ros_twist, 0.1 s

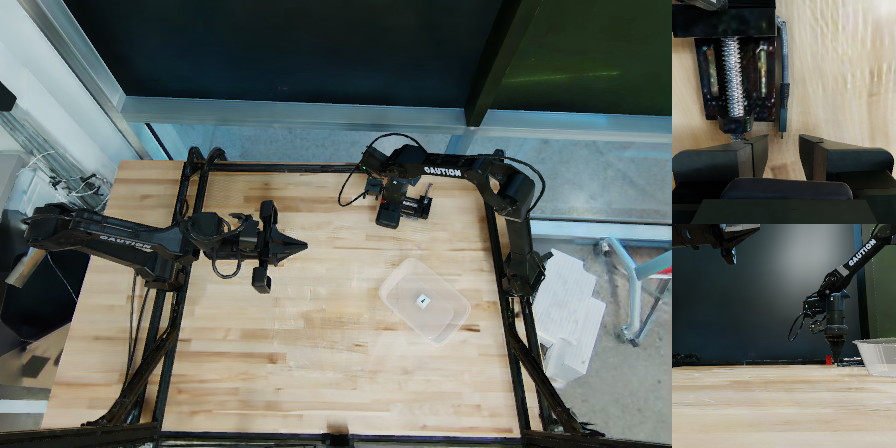R 320 -227 29, 3 0 -100, 27 96 1, 23. Camera 473 298 1041, 0 -43 -91, -100 -1 0

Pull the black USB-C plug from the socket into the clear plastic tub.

twist: {linear: {x: 0.002, y: 0.002, z: -0.029}, angular: {x: 0.00, y: 0.00, z: 0.00}}
gripper: {position: 0.024}
